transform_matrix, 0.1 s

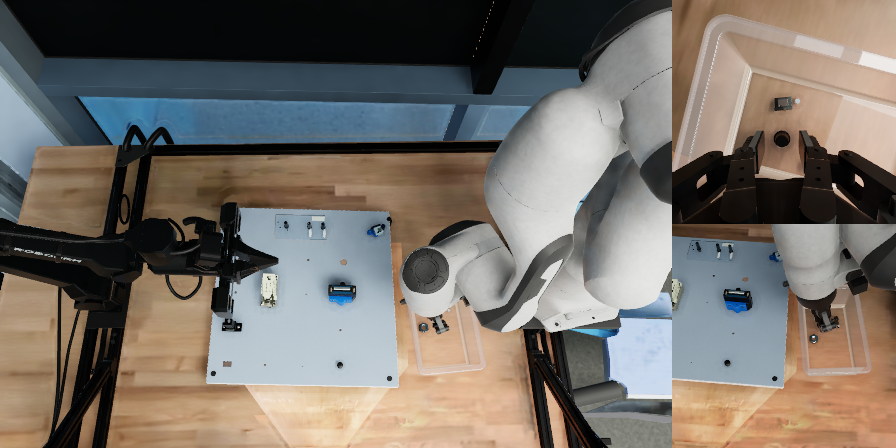R 242 40 33, -20 -8 -98, -34 94 0, 32. Camera 449 299 1080, -1 -39 -92, -100 0 1
matrix: -0.918 -0.343 -0.201 0.242 -0.335 0.939 -0.075 0.040 0.214 -0.002 -0.977 0.033; gripper: 0.032

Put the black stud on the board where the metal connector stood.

matrix: -0.918 -0.343 -0.200 0.243 -0.335 0.939 -0.076 0.040 0.214 -0.003 -0.977 0.026; gripper: 0.029
